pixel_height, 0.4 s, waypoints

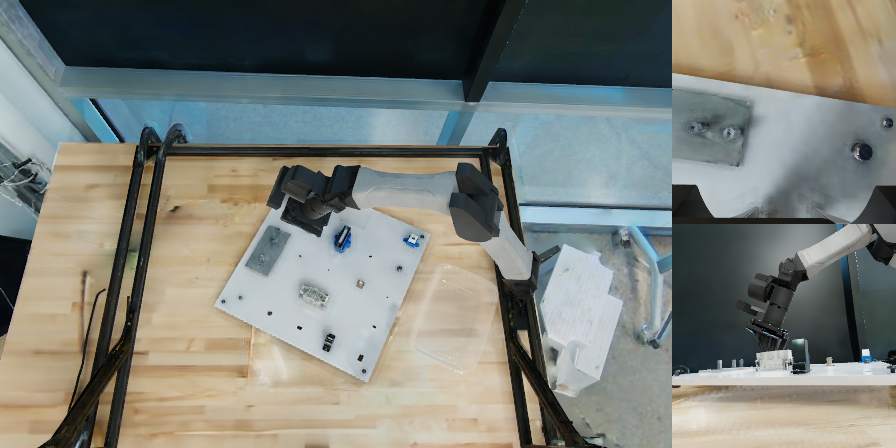R -32 1021 444, -42 89 17, 29 -5 95, 45. Camera 1067, 2 92 40, 100 -2 0

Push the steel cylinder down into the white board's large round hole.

R319221106493498501500
